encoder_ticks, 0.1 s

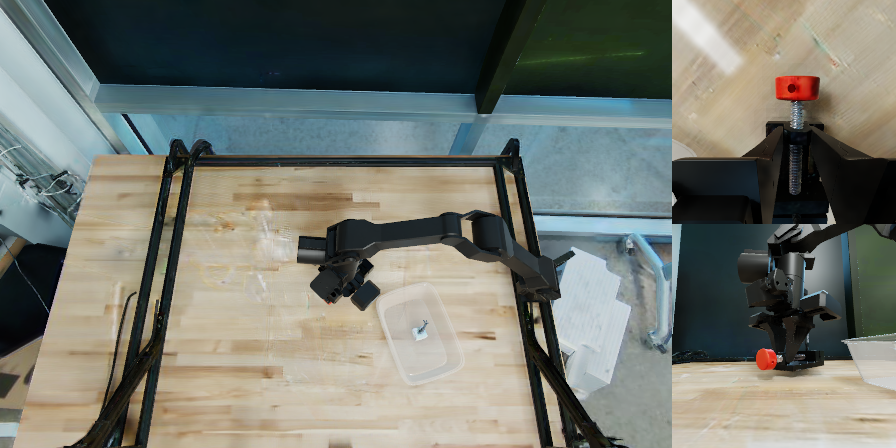R joints -2 132 110 -62 -6 -47, 467 -1 37, 9 10 -99, 71 -70 -1, 20. Camera 476 303 1039, 0 -42 -91, -100 -1 0
2023,3553,3296,1337,1982,1508,20

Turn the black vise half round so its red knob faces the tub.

2022,3557,3308,1323,1979,1392,0
